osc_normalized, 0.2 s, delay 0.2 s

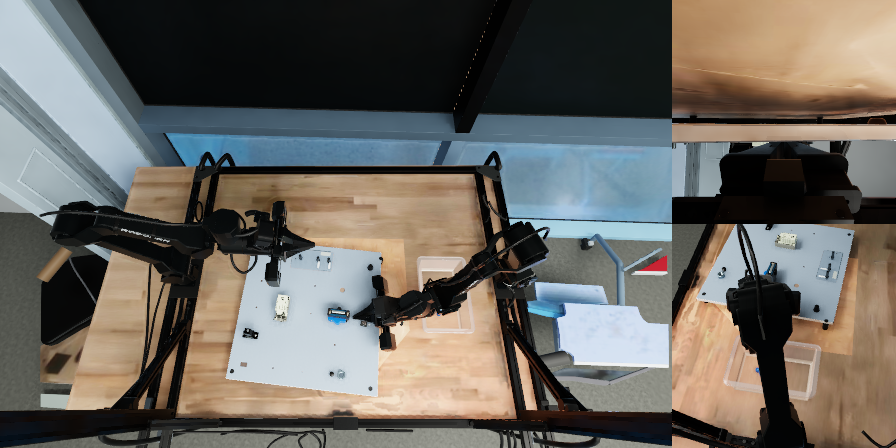R 423 120 42, 92 8 -39, -9 100 0, 0. Camera 469 334 1036, 1 -44 -90, -100 -2 -1

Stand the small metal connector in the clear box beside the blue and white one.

[0.004, 0.027, -0.004, 0.000, 0.000, 0.000, 1.00]
